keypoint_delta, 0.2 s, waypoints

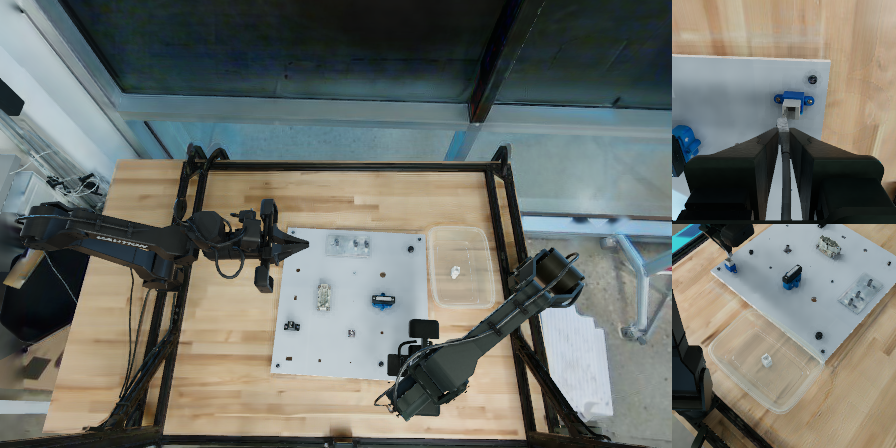R 174 945 82, -4 99 15, -6 15 -99, 9. Camera 1047, -1 91 41, 100 1 0

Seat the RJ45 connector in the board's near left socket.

R499501498498500493499498510
